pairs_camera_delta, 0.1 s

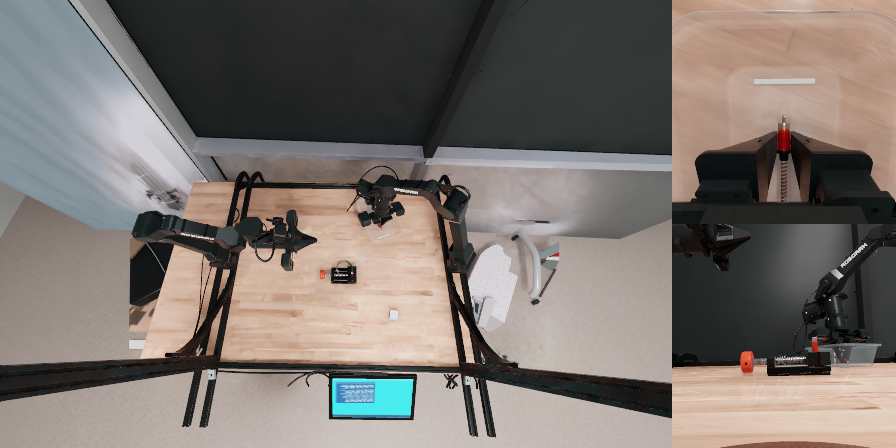R 188 2 1144, 6 59 81, -95 29 -13, 11. Camera 1058, -1 -42 -91

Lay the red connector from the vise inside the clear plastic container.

position x=+0 y=+2 z=+4 rotation rx=-0.1 ry=+0.3 rz=-0.2 grip=+18
